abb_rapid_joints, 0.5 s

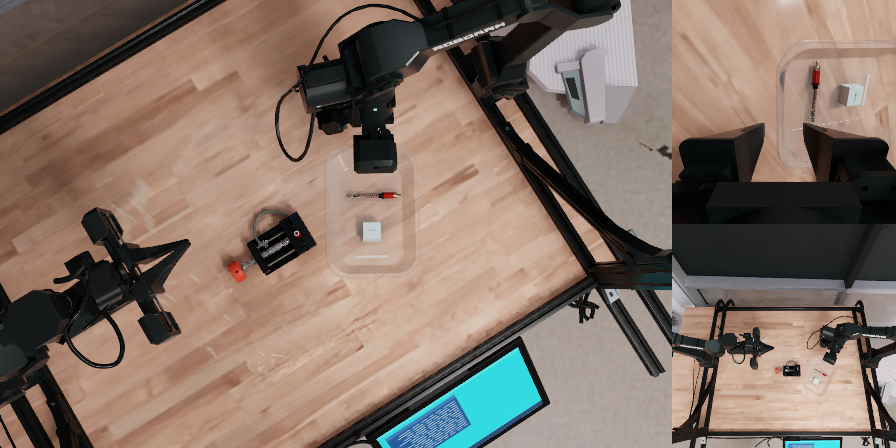R joints -17 79 50 -57 -20 14, 236 -10 88, 17 30 -94, 47 81 35, 35. Camera 400 152 1180, -4 -7 -100, -86 52 0
MoveAbsJ [-17.0,79.2,50.3,-56.9,-20.1,13.6], vmax, fine, tool0;
g_MoveTo 35.0;

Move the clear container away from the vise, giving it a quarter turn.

MoveAbsJ [-19.9,79.9,50.1,-57.3,-21.9,10.8], vmax, fine, tool0;
g_MoveTo 35.3;
